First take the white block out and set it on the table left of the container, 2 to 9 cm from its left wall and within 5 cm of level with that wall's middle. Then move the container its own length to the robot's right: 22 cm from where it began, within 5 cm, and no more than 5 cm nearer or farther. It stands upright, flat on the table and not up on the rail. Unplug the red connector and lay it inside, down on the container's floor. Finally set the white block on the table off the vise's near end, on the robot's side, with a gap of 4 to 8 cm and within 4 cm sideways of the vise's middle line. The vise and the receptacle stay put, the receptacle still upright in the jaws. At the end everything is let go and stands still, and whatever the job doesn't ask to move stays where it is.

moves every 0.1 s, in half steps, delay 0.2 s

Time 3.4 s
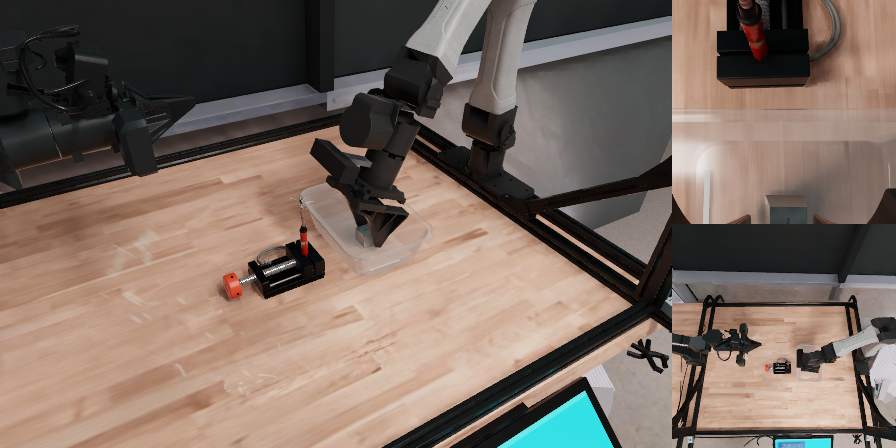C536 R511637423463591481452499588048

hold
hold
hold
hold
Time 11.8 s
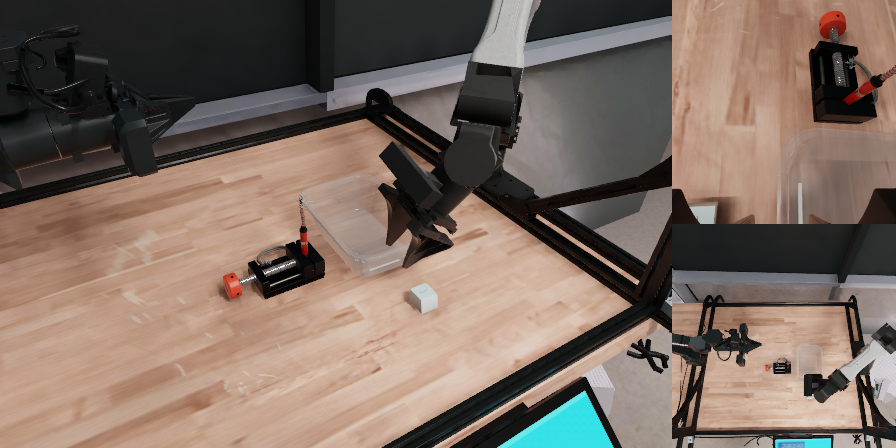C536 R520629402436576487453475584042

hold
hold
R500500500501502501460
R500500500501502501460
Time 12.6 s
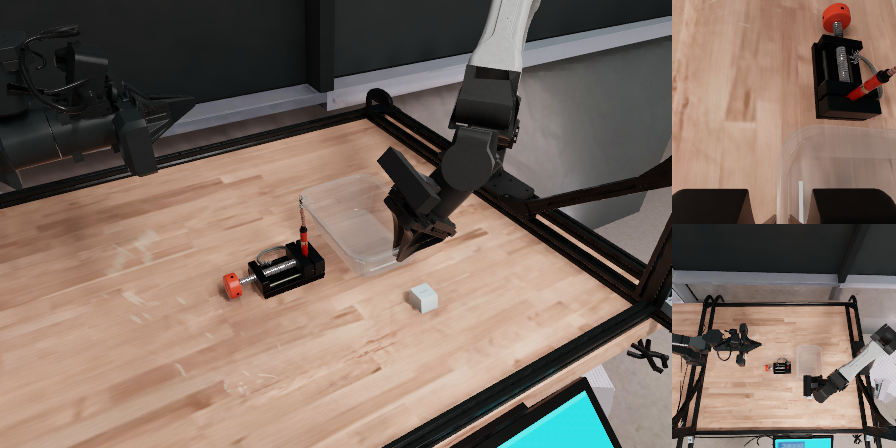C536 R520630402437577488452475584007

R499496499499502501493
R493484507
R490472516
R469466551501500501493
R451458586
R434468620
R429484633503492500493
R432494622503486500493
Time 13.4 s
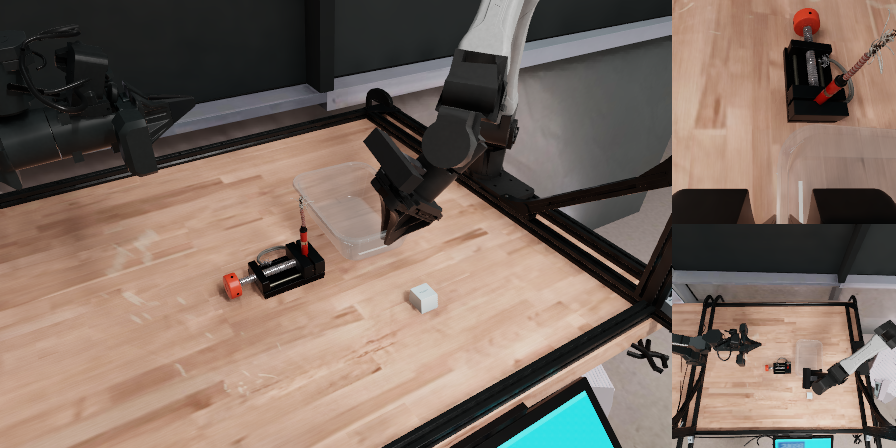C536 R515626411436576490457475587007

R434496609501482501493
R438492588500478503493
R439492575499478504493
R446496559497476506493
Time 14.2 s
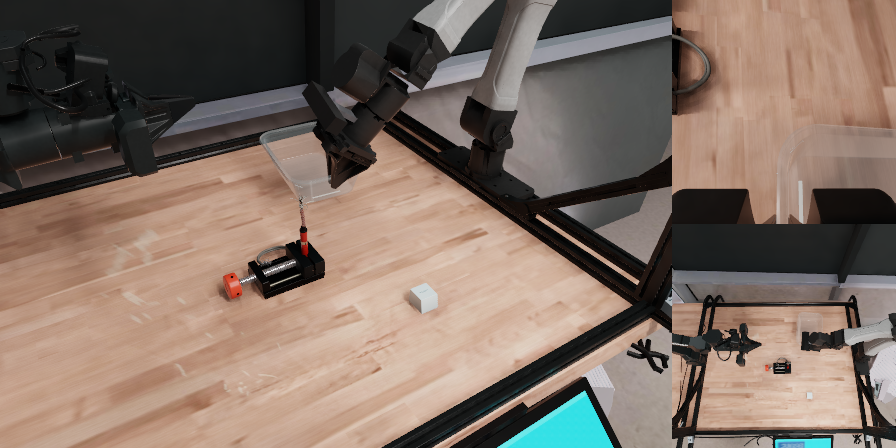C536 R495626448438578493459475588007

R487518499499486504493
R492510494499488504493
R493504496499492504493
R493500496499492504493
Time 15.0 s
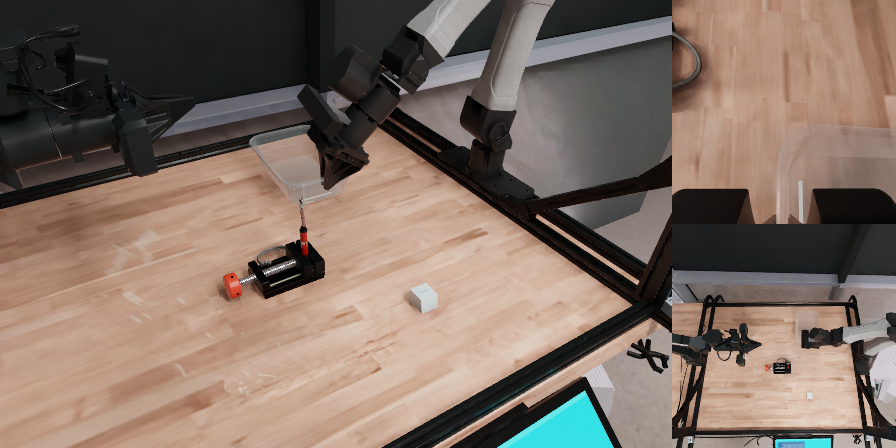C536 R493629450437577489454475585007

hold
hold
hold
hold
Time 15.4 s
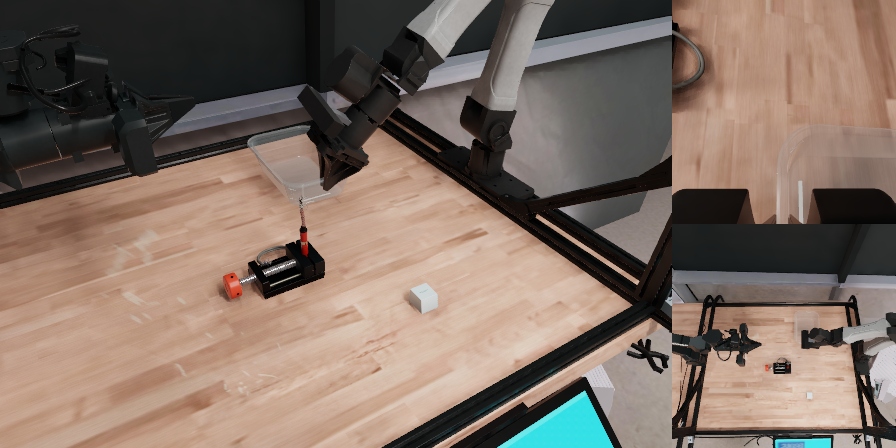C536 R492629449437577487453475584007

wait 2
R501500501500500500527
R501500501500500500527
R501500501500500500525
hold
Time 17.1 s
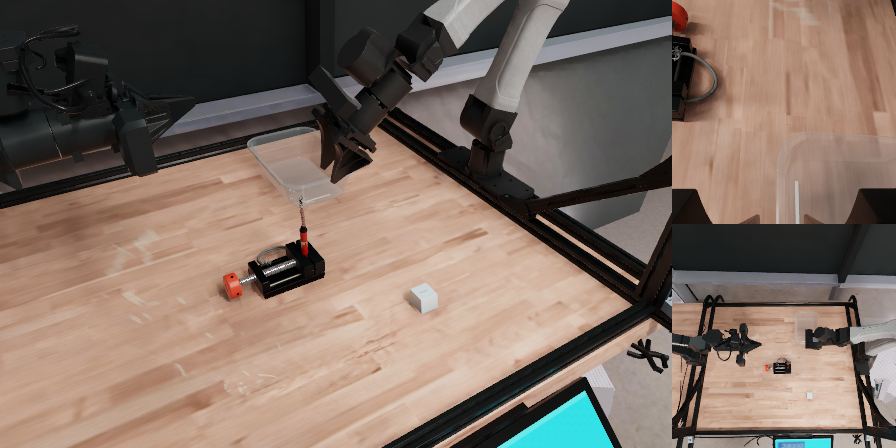C536 R494619446431570482452475584034

R510502335435472531500
R479500354435480531500
R450484368436484535500
R442464402445492533500
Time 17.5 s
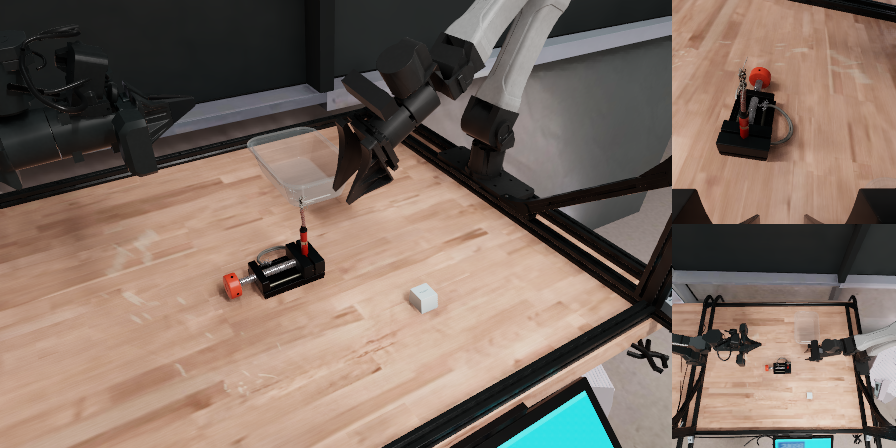C536 R500621425428554456441487580034

R448450425453494530500
R463440449465496524500
R477448466476498518500
R489466477484498510500
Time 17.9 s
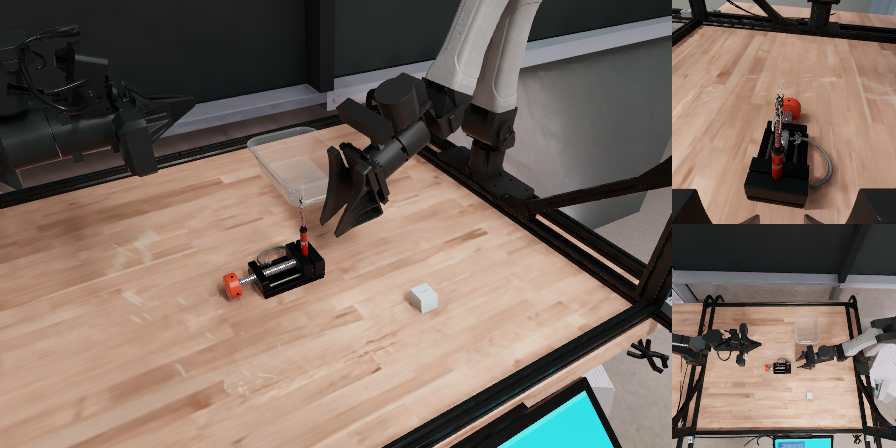C536 R494624413427538444438496578034

R493480484489498506500
R496490490493500501500
R499494490
R500498492
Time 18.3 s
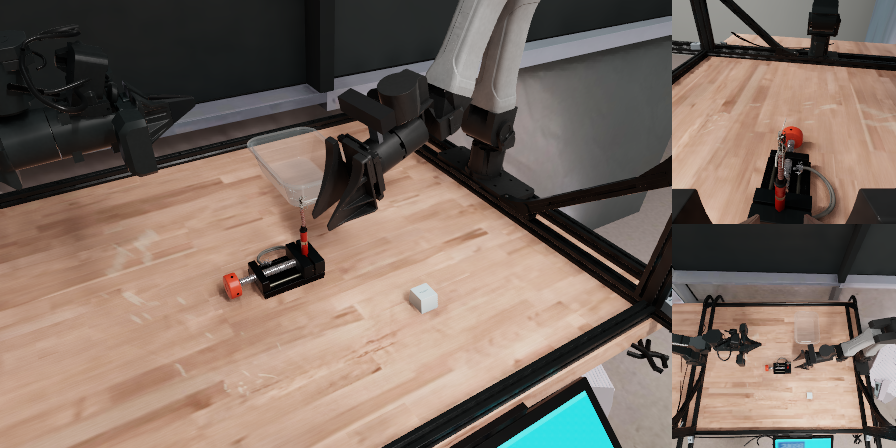C536 R492620410425529441438498578034

R499498496
R497498497
R497496497
R497494497
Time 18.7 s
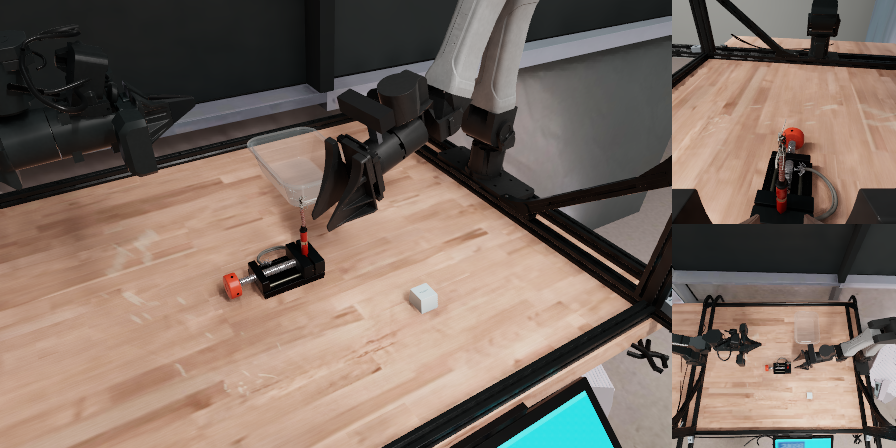C536 R492620410425529441438499579034

R497496497
R497496497
R499496499
hold
hold
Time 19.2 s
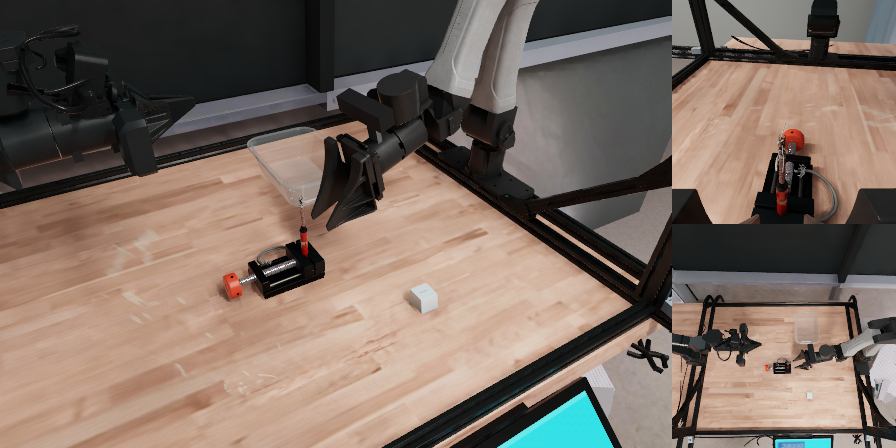C536 R492619410425528441438500579034

hold
R487504490
R476508479
R465514470
R462514467
R470508476
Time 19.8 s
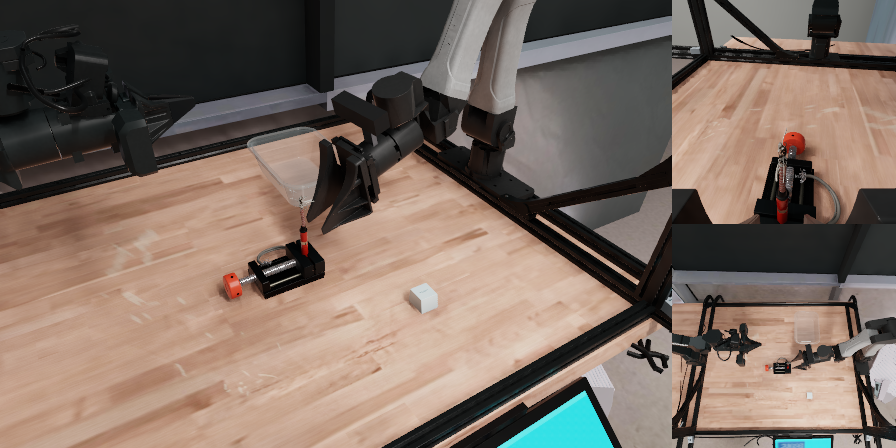C536 R489620408425529441438500578034

R479502482
R489496492
R494496494
hold
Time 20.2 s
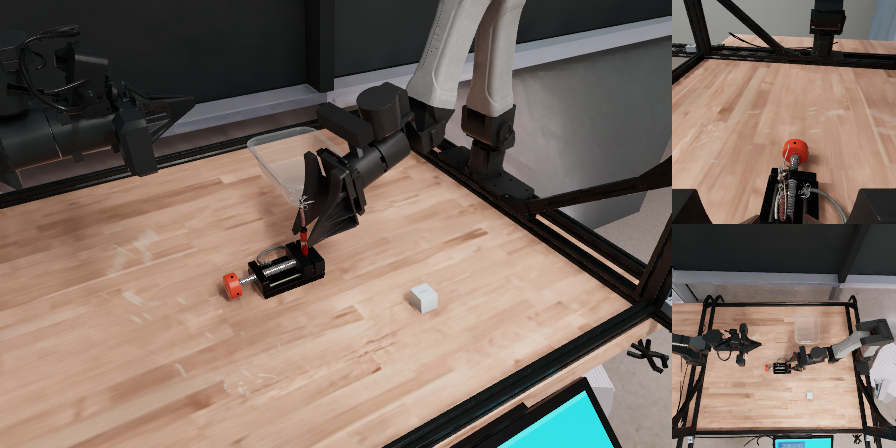C536 R485622404425529441438500578034

hold
hold
R499500501499498501466
R499502501499498501466
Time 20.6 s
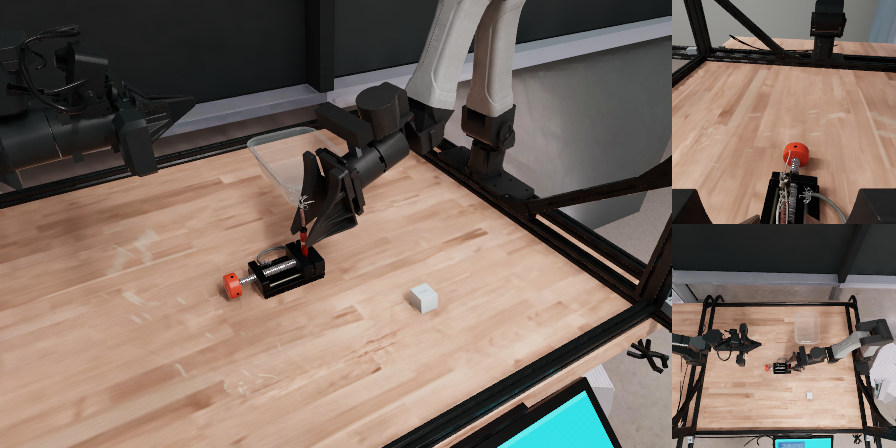C536 R484622403425529440438500578034

R499502501500498500479
R501502501500498500491
R501502501500498500491
R503502500500498500491
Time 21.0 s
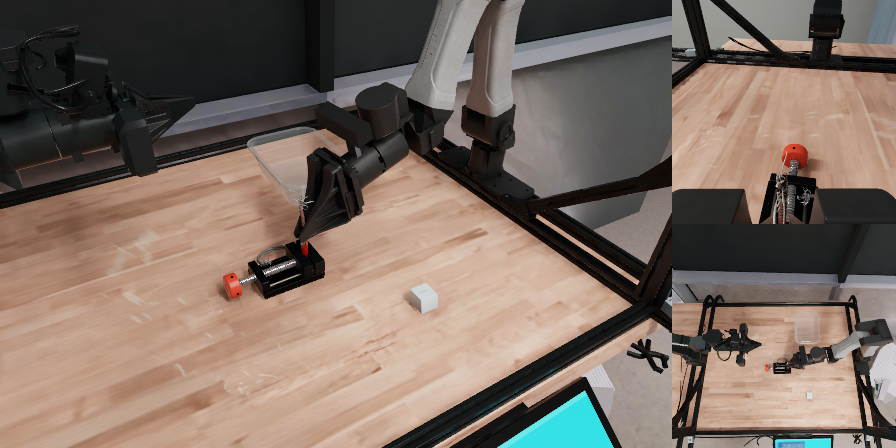C536 R484622404425528441438500579009

R507496501
R510490504
R511446506
R513404507
R511396511503502497491
R504398516501508499491
R506452537511522483491
R510516561525536463491
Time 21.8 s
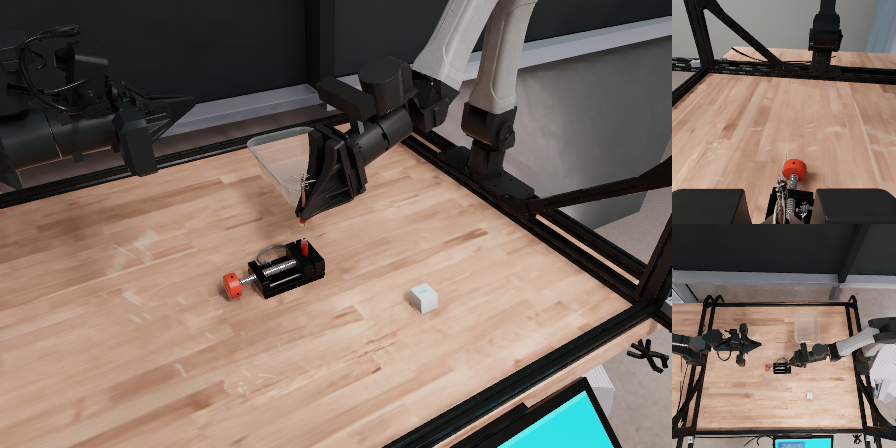C536 R484609404424525440438500578009

R514546568530538456491
R514544565527536462491
R514528551518528473491
R513516538511520483491
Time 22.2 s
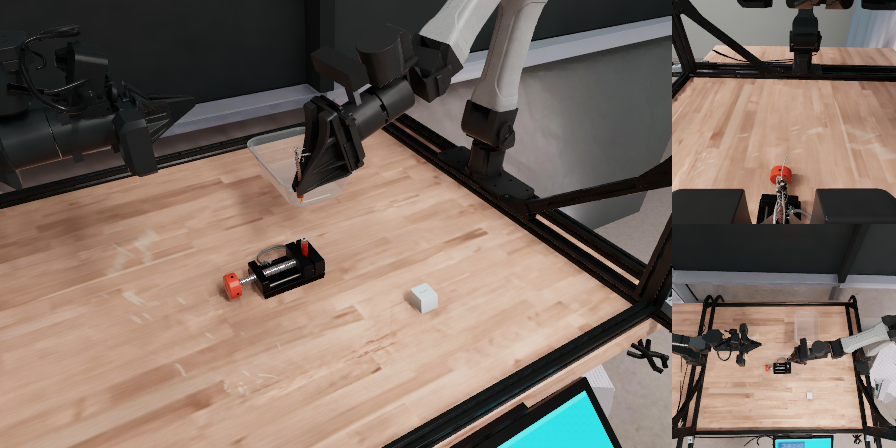C536 R484605408421536450447500584009

R511504525506514492491
R507494518503510497491
R506488514501508499491
R504486513501506499491
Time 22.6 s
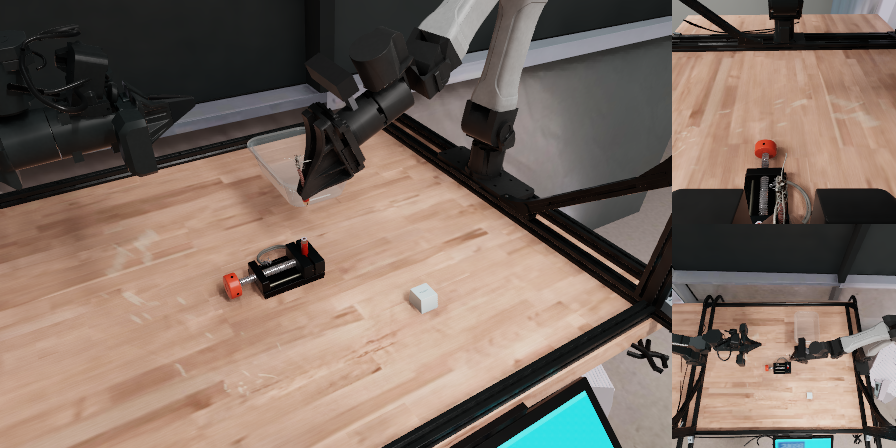C536 R485609412422546458453500588009

R503488508
R500492506
hold
hold
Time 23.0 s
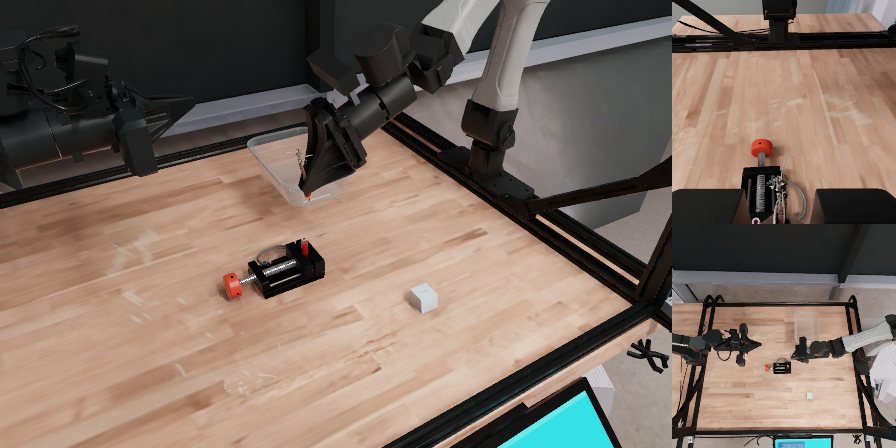C536 R485607413421546460455499589009

hold
hold
hold
hold
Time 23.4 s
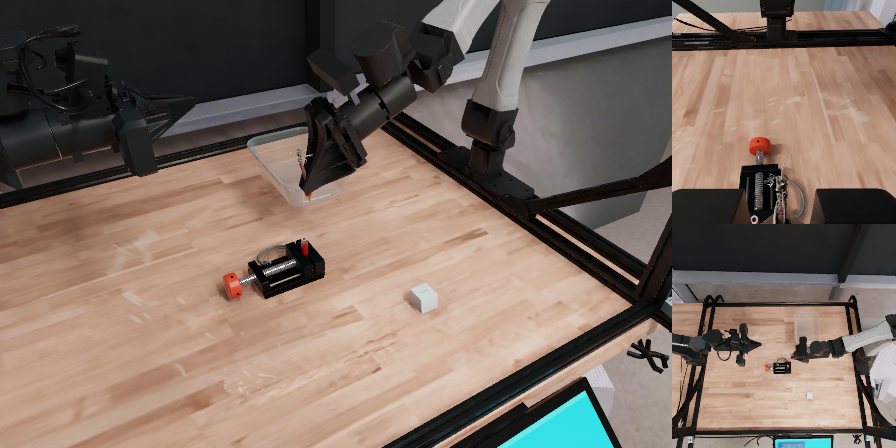C536 R486607414421547461455499590009

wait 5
R499500510503508494491
R499502524506518489491
R497510554510538470491
R500522582516554453491
R507536603516564439491
R513556620518572428491
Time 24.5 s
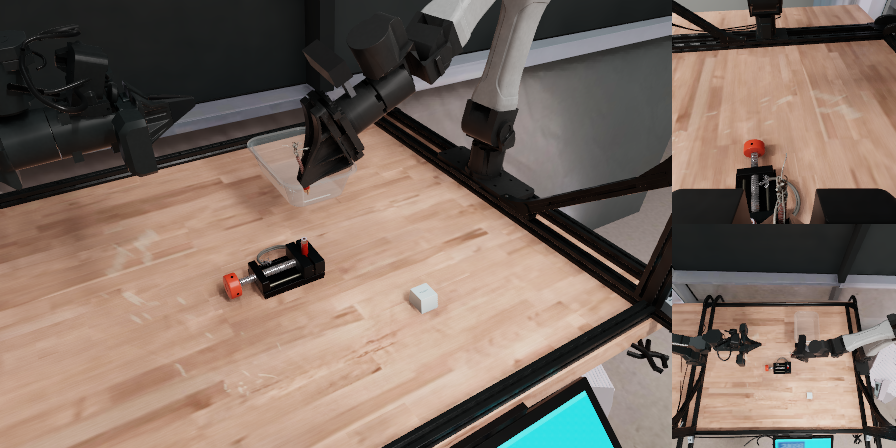C536 R484604415420551468463501593009

R528576627516572419491
R538582626513572414491
R545574622503570415491
R547562615496570417491
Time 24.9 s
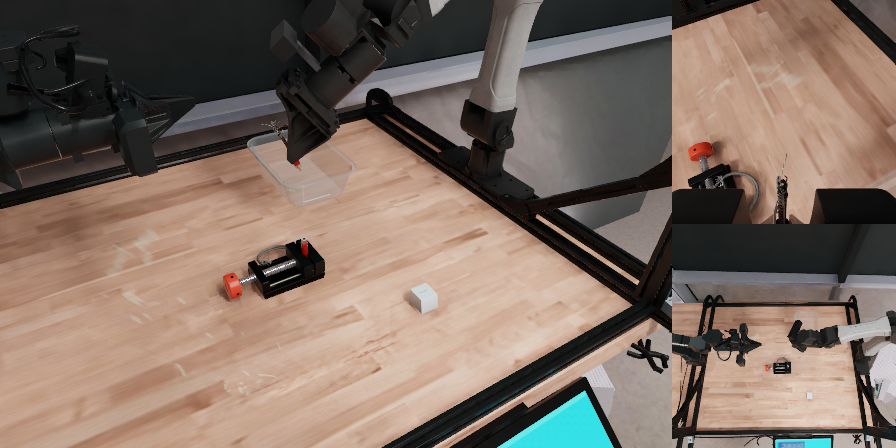C536 R480604430430572495497504600009

R548554605484568419491
R550548595476566422491
R551554585467566425491
R548556576462564428491
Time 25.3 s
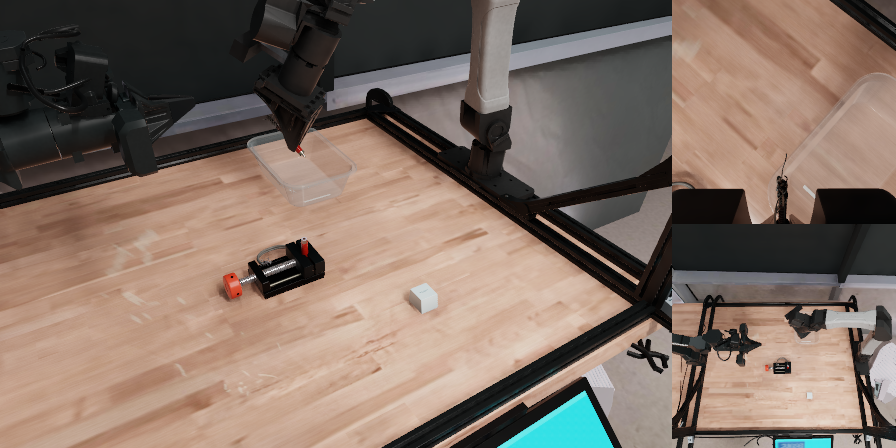C536 R479609449460591512536503593009

R544580558459558436491
R538600541458554443491
R533608513466538458491
R525608494473526470491
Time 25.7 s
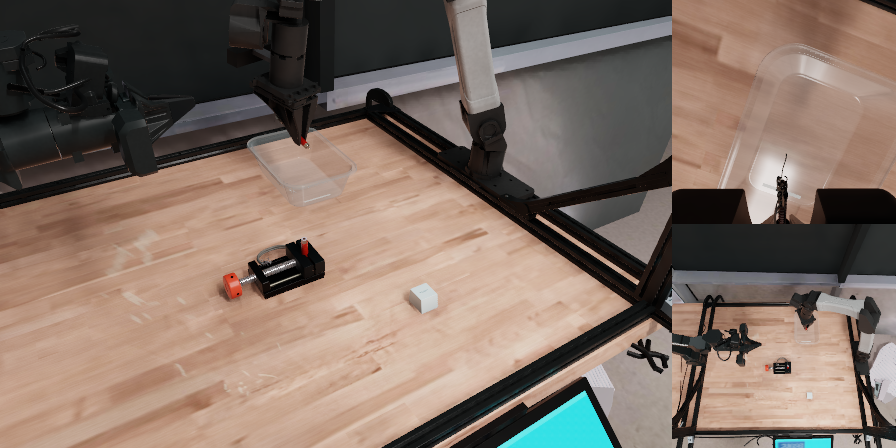C536 R481616465492600505567502575009

R520596480480514480491
R511584480484510487491
R504566487490508493491
R504554490492508494491
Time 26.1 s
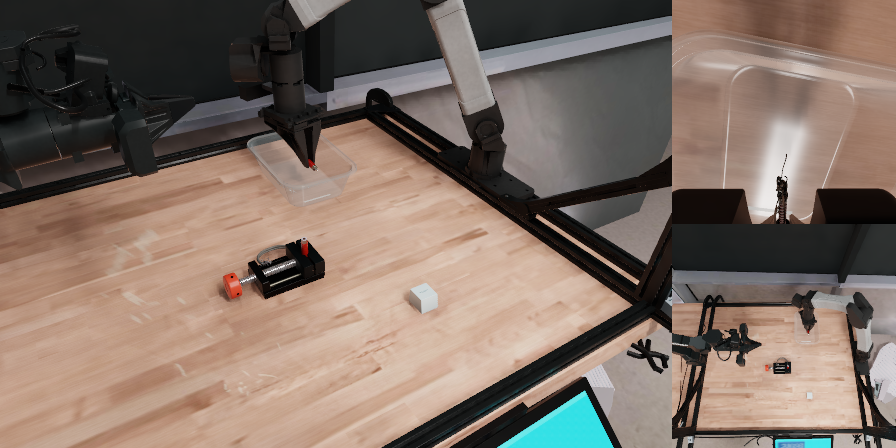C536 R485629466506600494576499564009

R507542493494506494491
R510534496494504494491
R516532496496502493491
R518530496496502490491
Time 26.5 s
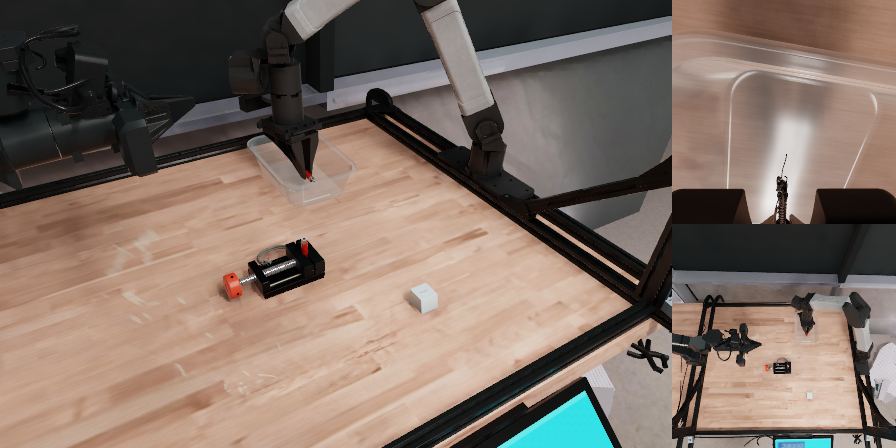C536 R483633465505600492578502563009

R520528497496502490491
R517526497496502490491
R517524497497502492491
R513516499499502493491
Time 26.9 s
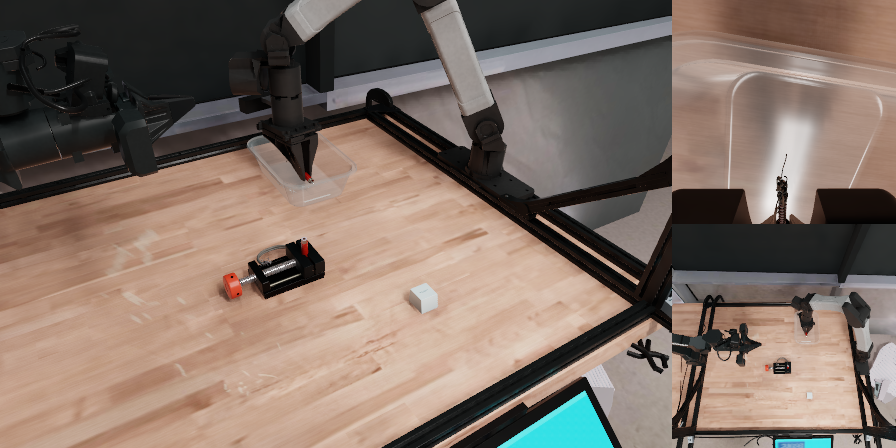C536 R484634465505599491578502563009

R506506500
hold
hold
hold
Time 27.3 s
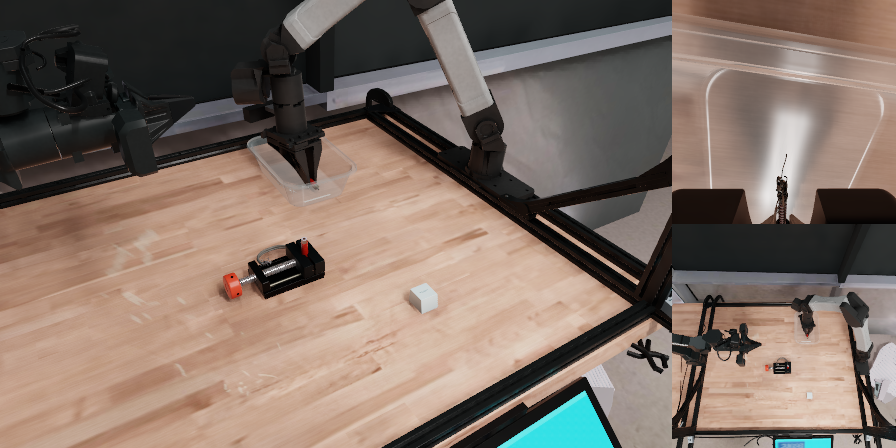C536 R486637465509599490579499562009

R497498500500500500515
R497498500500500500515
R497498500500500500515
hold
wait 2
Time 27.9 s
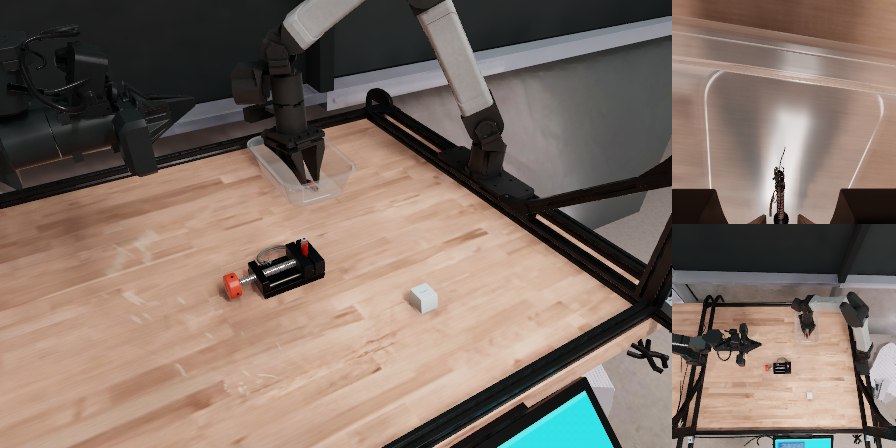C536 R486637465509599490579499562024

hold
R500482500501500501500
R503466500503500503500
R504420499510498507500
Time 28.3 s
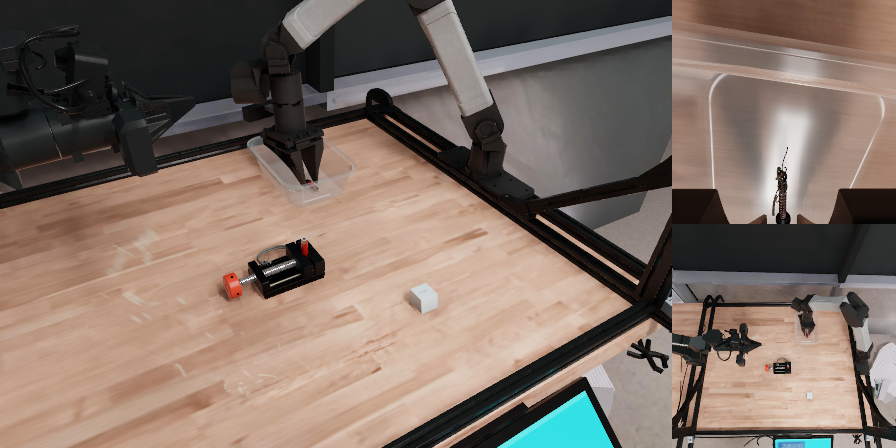C536 R485637465509599490579500562023

R504376496516496513500
R521360462520474523526
R545366424523452525526
R575416385521432521515
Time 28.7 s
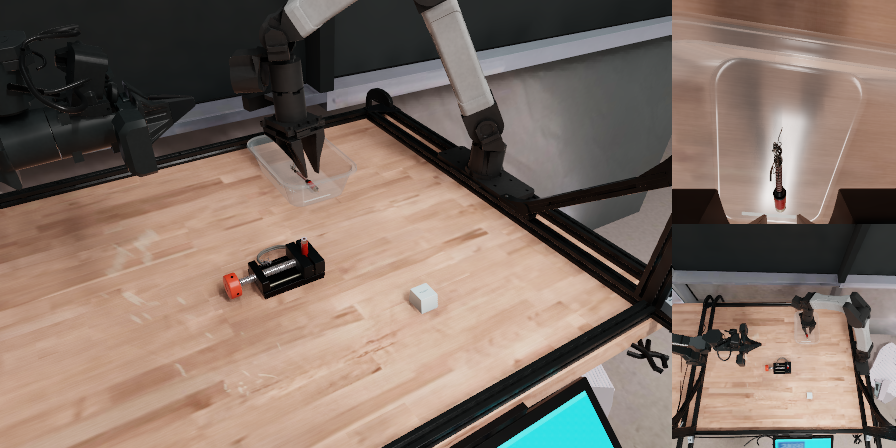C536 R485628464507599492578499562029

R593462373521420516500
R599500378521418516500
R590510384518418521500
R579510384511420531500
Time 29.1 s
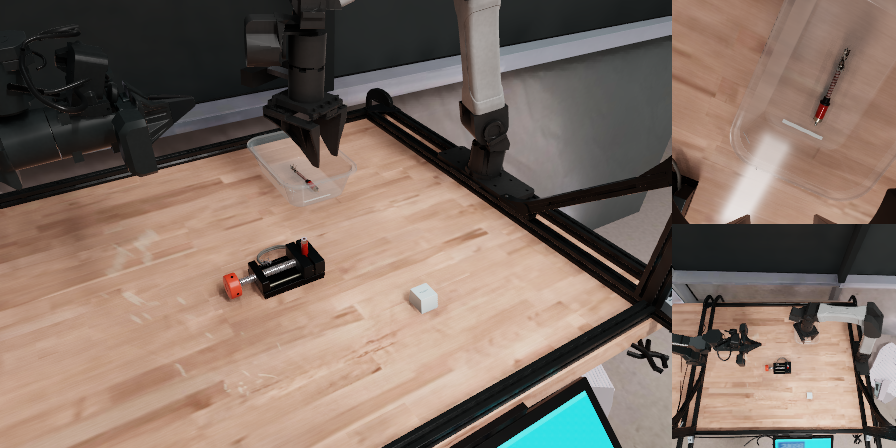C536 R495614444496600500552502585049

R569506380507422538500
R569510377501426541500
R566514374497430542500
R565518376493434541500
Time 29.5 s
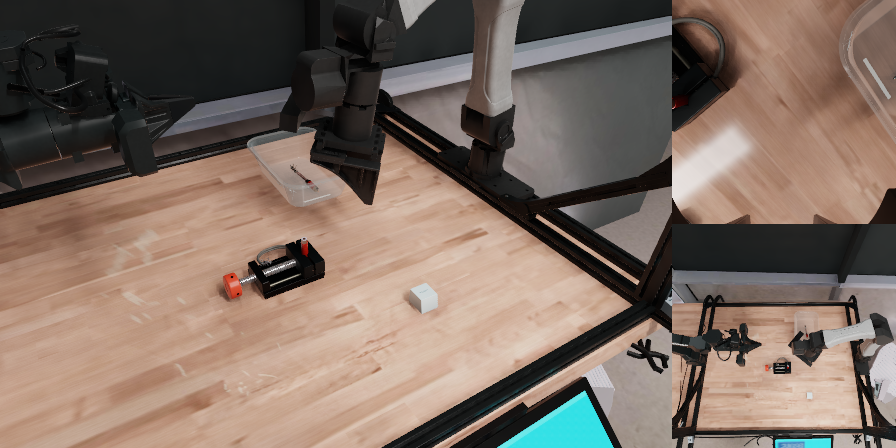C536 R513617423487599502509499600049

R562518376490438541500
R552514388487446538500
R542516401487454533500
R523518432492466525500
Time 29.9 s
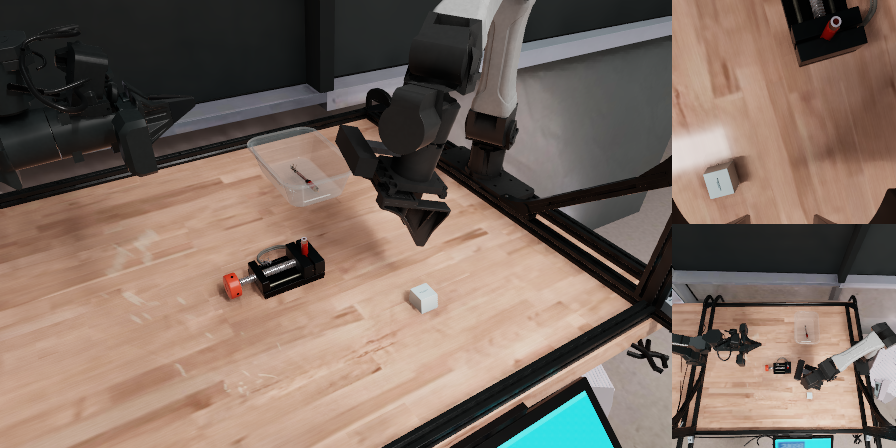C536 R527621402473596491471500596049

R510518456496476518500
R497512480499488516500
R493508493500492511500
R493506501501496510500
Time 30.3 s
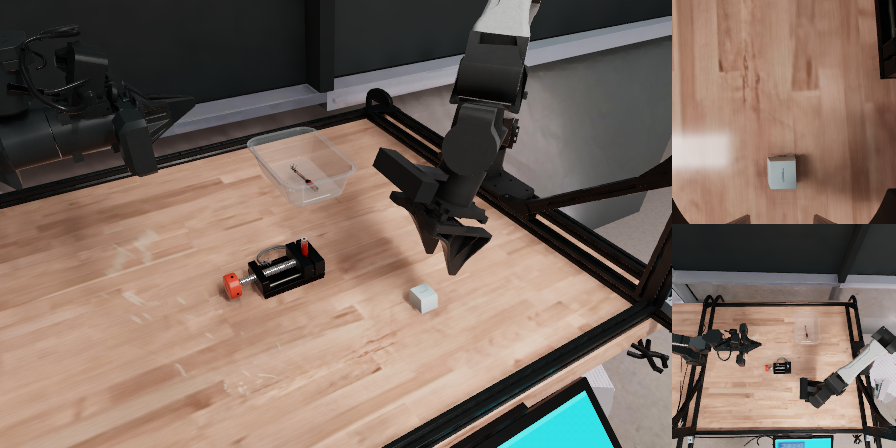C536 R534622391467592481454502589049

R496506504501496507500
R497508506503496506500
R500508506503496506500
R500506506503496506500
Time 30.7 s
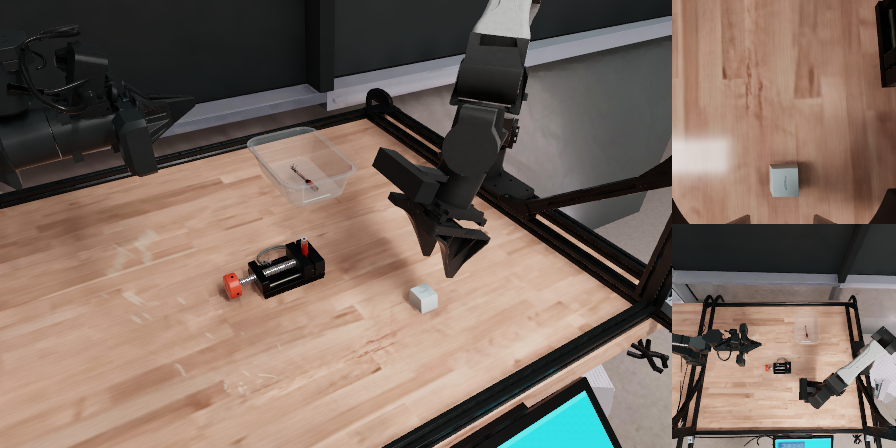C536 R533622390465591480454502589049

R500502503
hold
R497496500
hold
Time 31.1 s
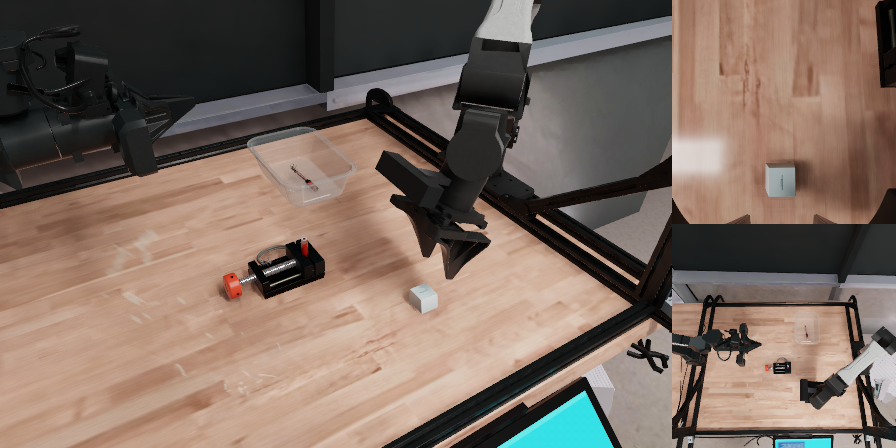C536 R533624390463591481452499588049

hold
hold
R497512497
R494526494
R487546490499498499500
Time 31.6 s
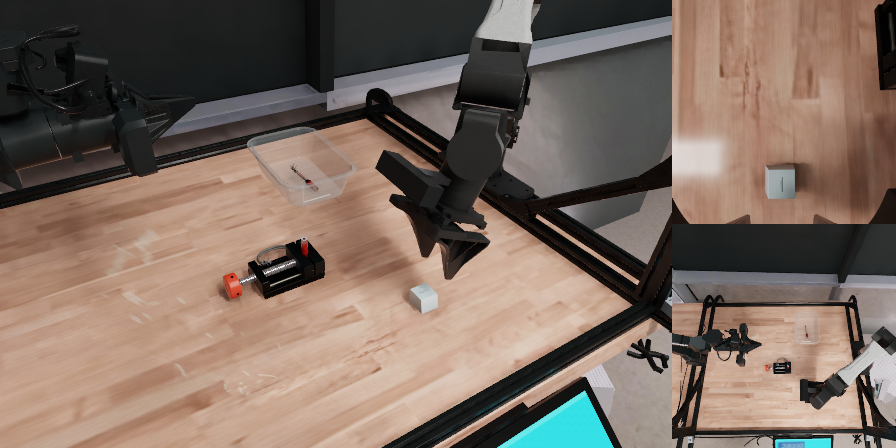C536 R532624390463591480452499588049

R482564487500496497500
R483568486
R484560484499496499500
R489538483496496499500
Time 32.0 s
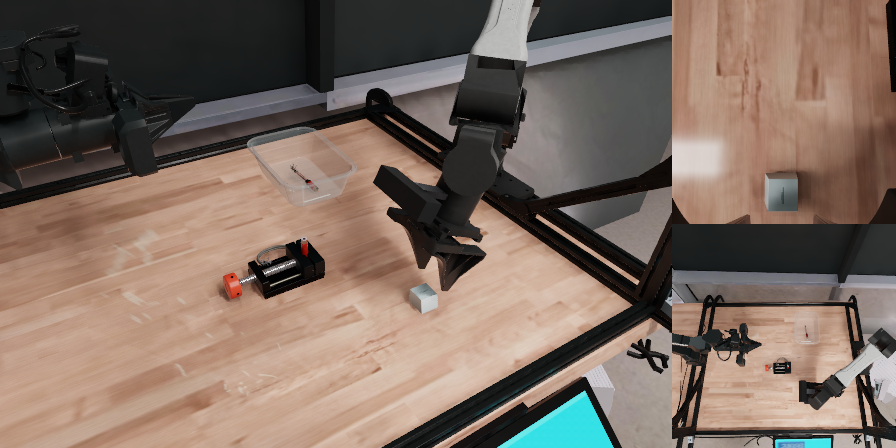C536 R531630390462591480451498587049

R493524482494496497500
R494514486494498497500
R497512492
R501512496
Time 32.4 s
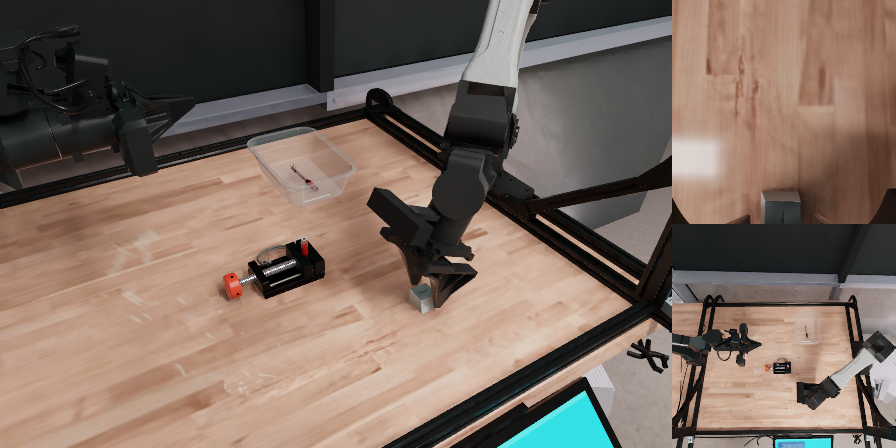C536 R530636388462590479449498586049

R501512499
R503512500
R501510501
R503506500
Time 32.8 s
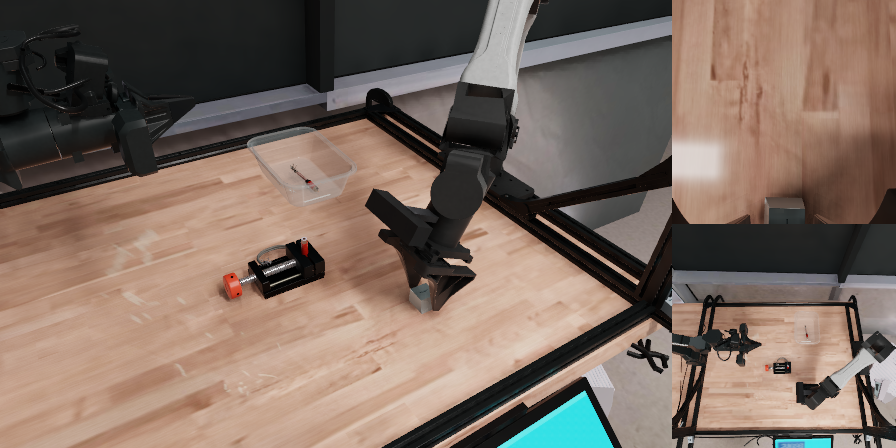C536 R529636388462590478449500586049

hold
hold
hold
hold
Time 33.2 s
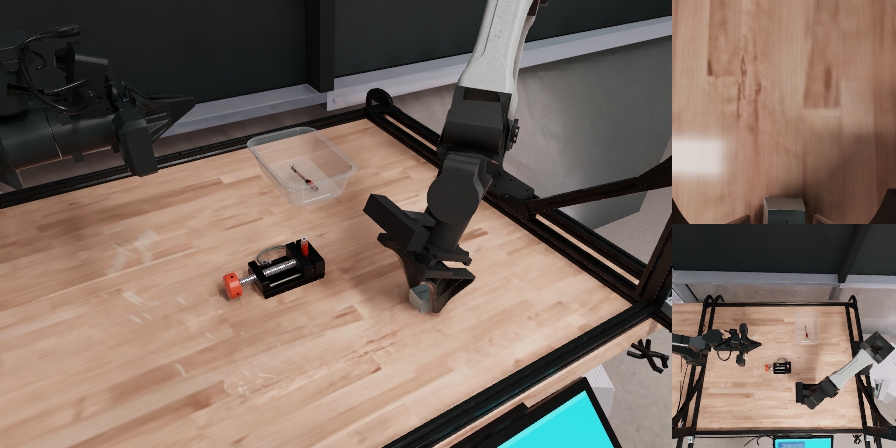C536 R530637388464591478449500586049

R500498500500500500460
R500498500500500500460
R500498500500500500464
R500498500500500500473
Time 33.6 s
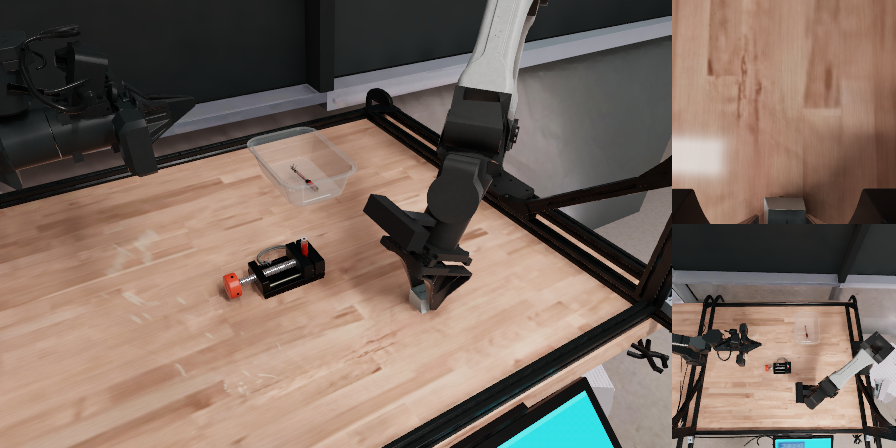C536 R530637388464591478449500586031

R500500500500500500473
R500498500500500500473
R497484503
R494468506
R470450535
R446432565
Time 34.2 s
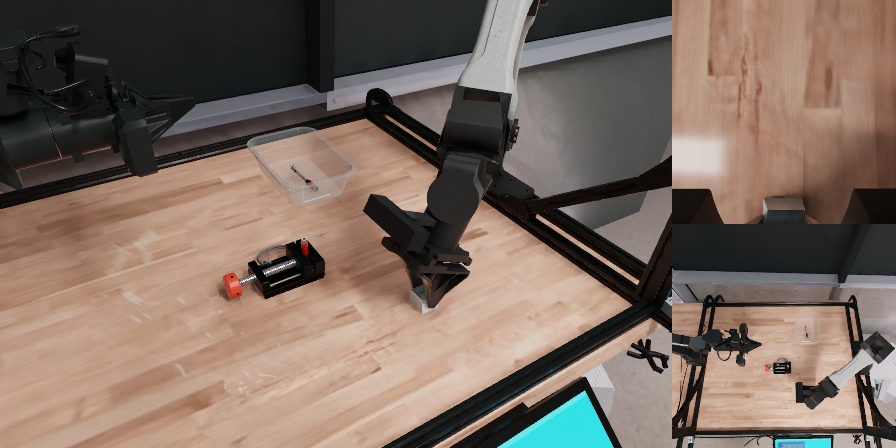C536 R530637388464591479449500586027

R421434591
R414454609499496504490
R428484612504492501490
R439502600506488500490
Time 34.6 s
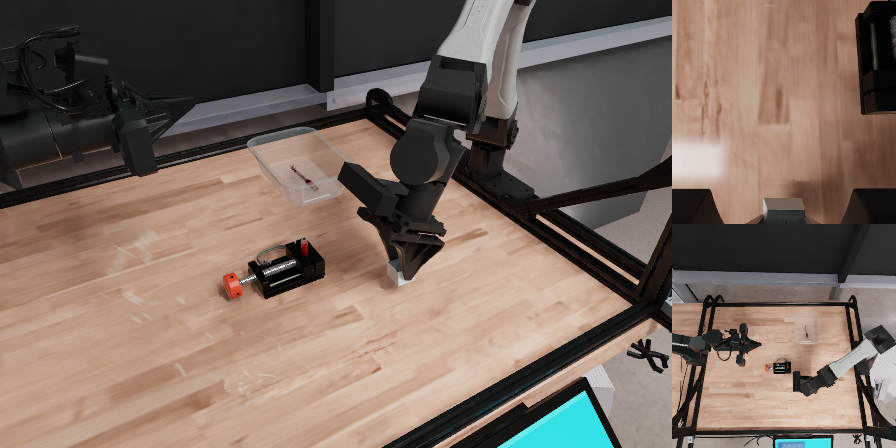C536 R519630397463590478452502588027

R449510574501486501490
R453514552496486504490
R466518525493486507490
R476524510493488507490
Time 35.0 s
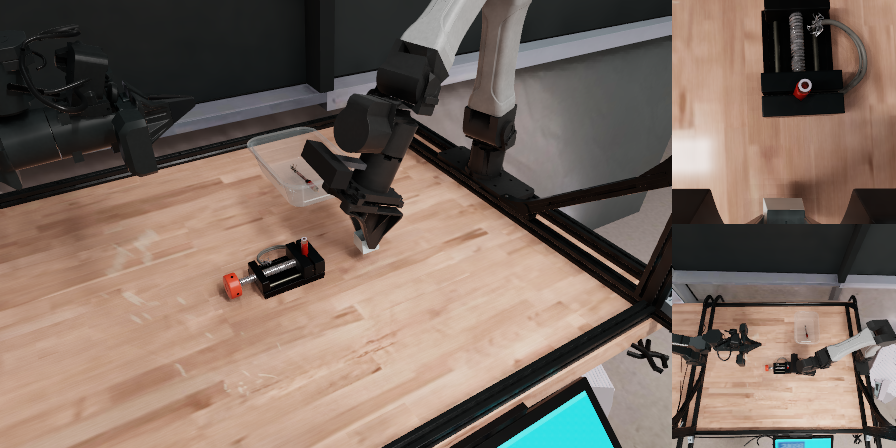C536 R509632415465592483453499588027

R483520497493490507490
R489516492494492506490
R492510492496494504490
R496504493
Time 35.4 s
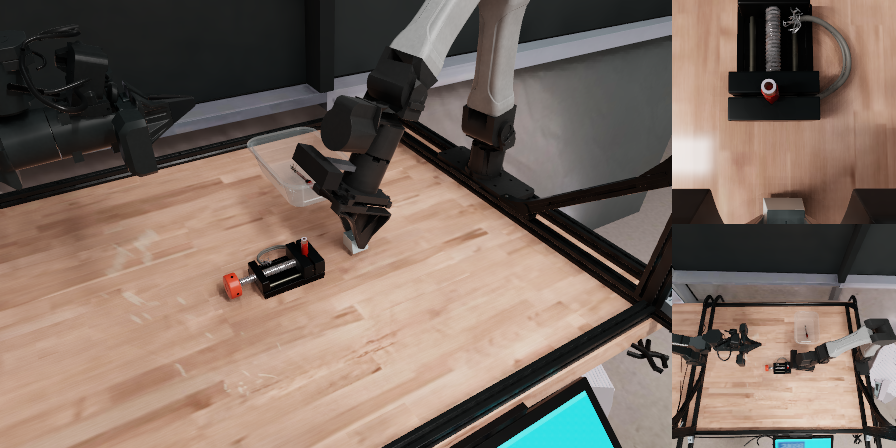C536 R506636419465592480450500587027

R496502496
hold
hold
hold
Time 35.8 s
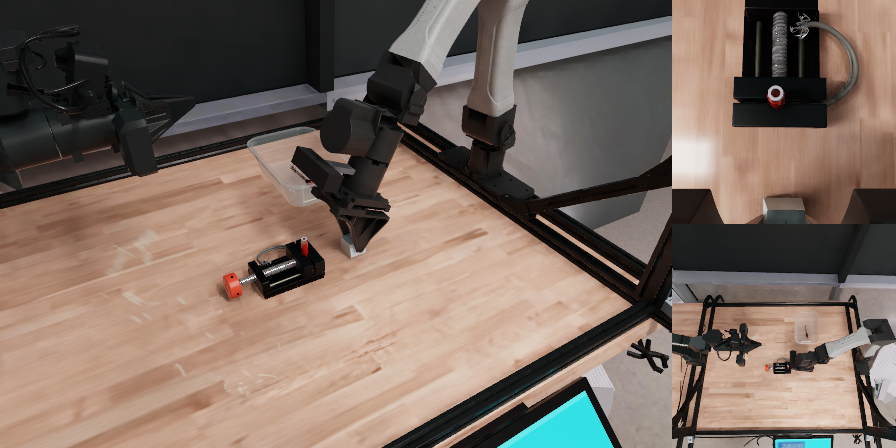C536 R505637418464591478448500586027

hold
hold
hold
hold
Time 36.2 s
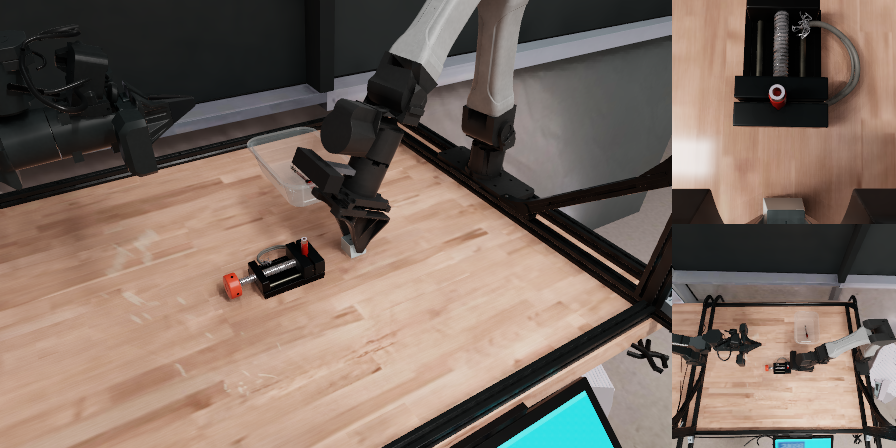C536 R505637418464591478448500585027

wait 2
R501500501500502500520
R501500501500502500520
R501500501500502500519
hold
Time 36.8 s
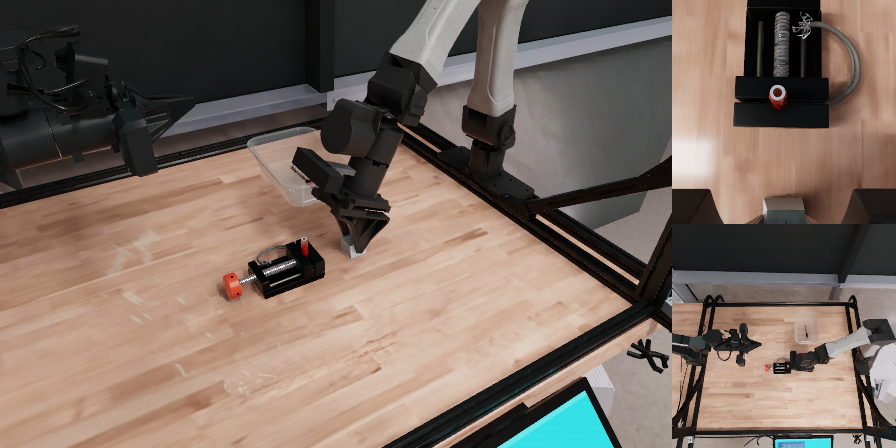C536 R505637418464591478448500585036

hold
hold
hold
hold
